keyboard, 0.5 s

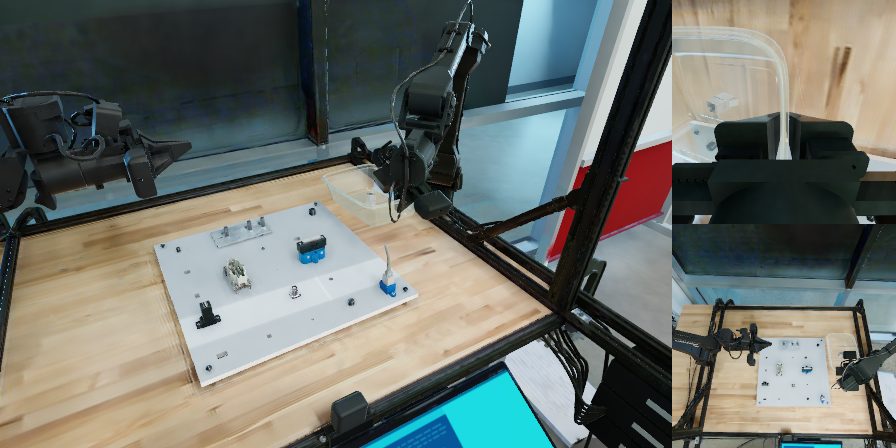R 130 439 759, -16 96 24, 48 29 -83, 3. Camera 536, 0 53 85, 100 0 0

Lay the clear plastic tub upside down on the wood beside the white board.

> d7 r41 s23 k9 l8 x3
